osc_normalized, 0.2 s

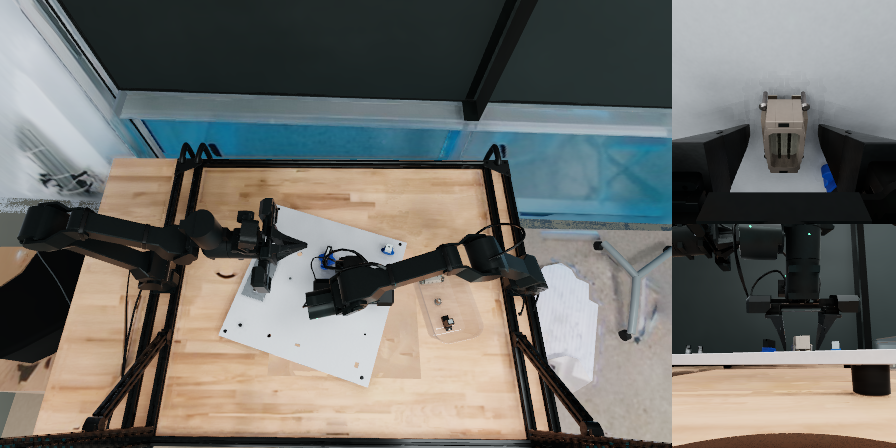R 432 34 51, 1 -35 -94, 100 1 0, 55. Camera 466 308 1027, 1 -42 -91, -100 -2 0

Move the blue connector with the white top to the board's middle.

[0.000, 0.000, 0.000, 0.000, 0.000, 0.000, -0.59]
